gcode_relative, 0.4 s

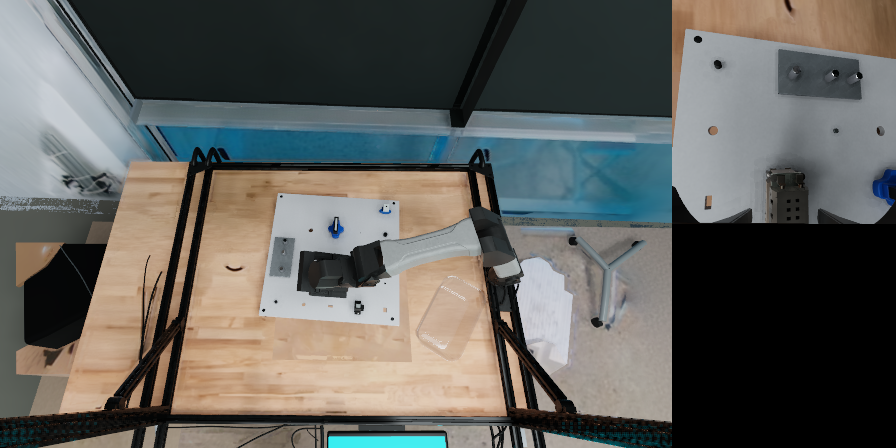R 474 30 88, 47 -24 -85, -6 -97 24, 56. Camera 466 309 1032, 0 -42 -91, -100 -2 0

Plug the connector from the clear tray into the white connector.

G91 G1 X-24.2 Y5.4 Z36.5 A0.3 B0.3 C0.0 S56.5
